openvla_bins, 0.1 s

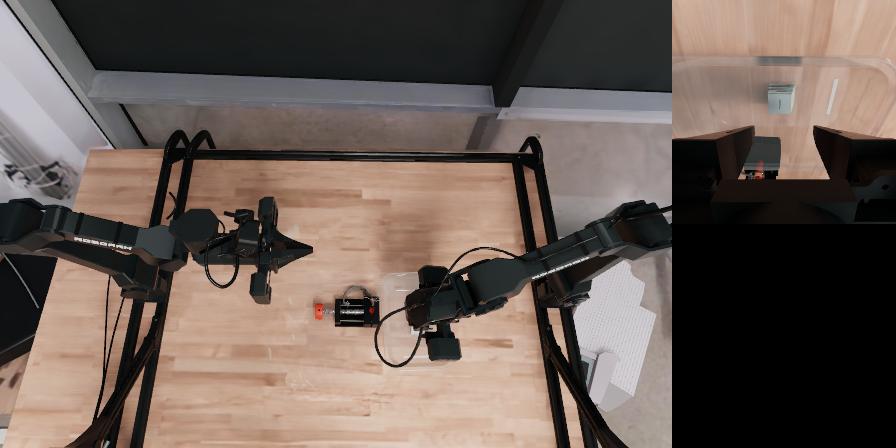R 184 204 990, -31 42 85, 4 90 -43, 56. Camera 1057, 0 -43 -90

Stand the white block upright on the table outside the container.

128 133 136 128 128 128 175
